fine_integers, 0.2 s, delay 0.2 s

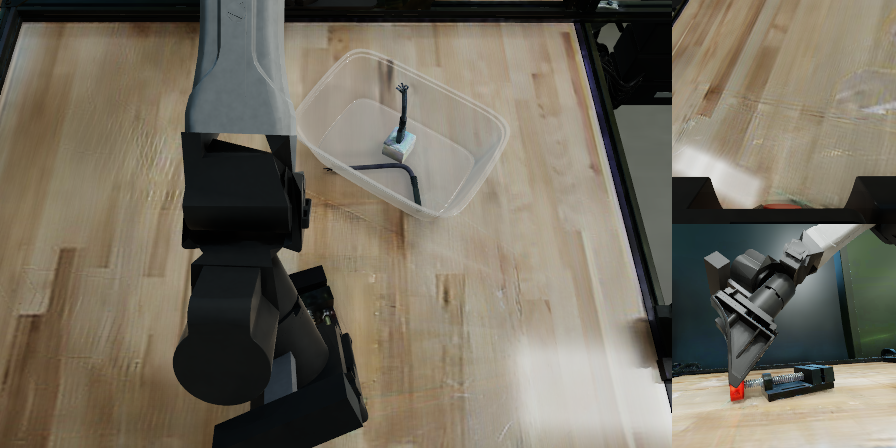R 531 45 28, 56 40 -73, 32 -91 -25, 31. Camera 628 43 584, -45 0 -89, 0 100 0
53093,4510,2842,-26138,-3204,-9184,3121

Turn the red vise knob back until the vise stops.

53434,3995,3338,-29200,-5718,-11823,1811
